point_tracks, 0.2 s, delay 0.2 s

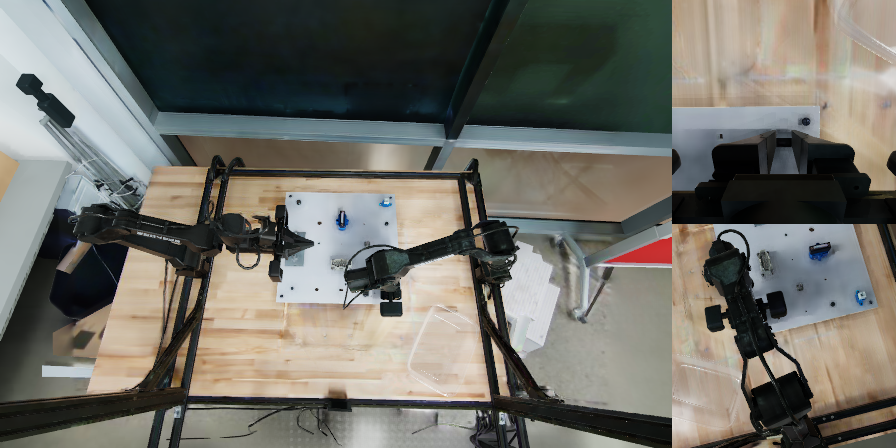R 170 196 981, 22 41 89, -3 91 -41, 16. Camera 1023, 1 -41 -91
0: (389.5, 278.7, 0.874)
1: (392.1, 283.2, 0.988)
2: (392.6, 295.0, 0.973)

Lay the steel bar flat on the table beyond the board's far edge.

0: (392.4, 274.8, 0.833)
1: (394.1, 282.9, 0.943)
2: (394.4, 289.7, 0.935)
